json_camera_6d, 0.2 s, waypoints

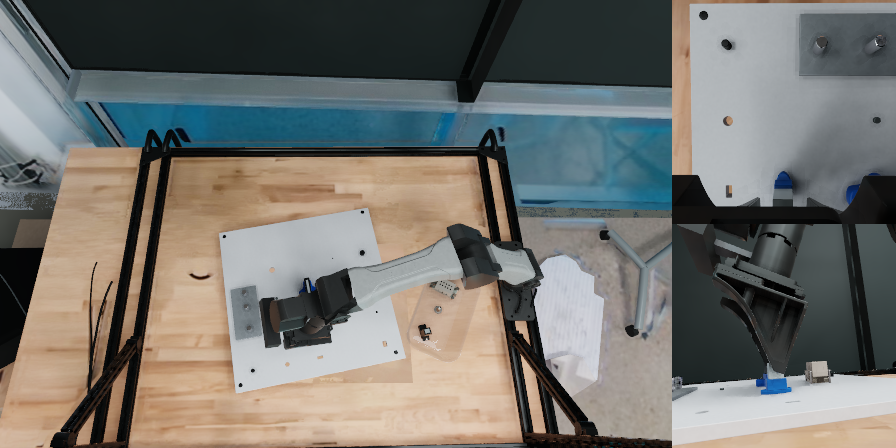R -46 232 996, -36 45 82, -20 -89 40, 41. Camera 1072, 2 -40 -92
{"arm": {"position": [-0.046, 0.232, 0.996], "rotation": [-0.913, 0.024, -0.408, -0.202, -0.895, 0.398], "gripper": 0.041}}

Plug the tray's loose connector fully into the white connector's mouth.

{"arm": {"position": [-0.003, 0.193, 0.945], "rotation": [-0.894, -0.083, -0.441, -0.109, -0.913, 0.394], "gripper": 0.041}}
